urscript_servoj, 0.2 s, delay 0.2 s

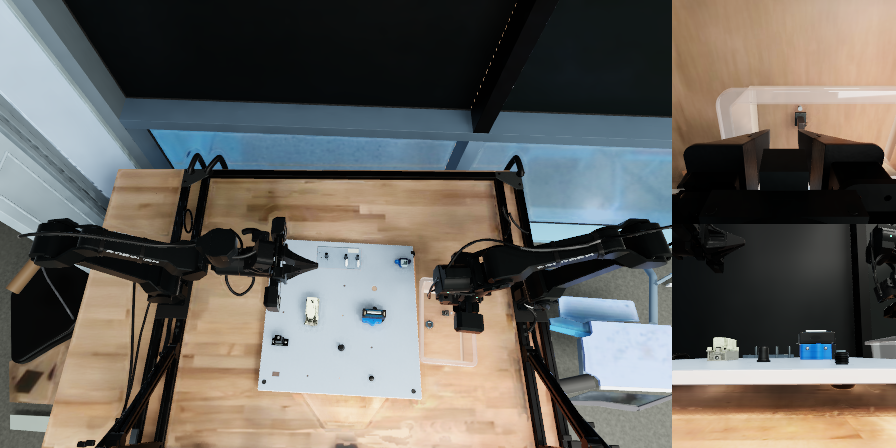R joints 5 70 40 -54 0 9, 194 18 62, 10 2 -100, 6 100 2, 24. Camera 485 293 1079, 1 -42 -91, -100 -2 0
servoj([0.0878, 1.2302, 0.6939, -0.9361, -0.0062, 0.1509])
rq_move(179)

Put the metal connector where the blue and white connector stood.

servoj([0.1174, 1.2859, 0.7151, -0.9321, -0.0004, 0.1775])
rq_move(181)
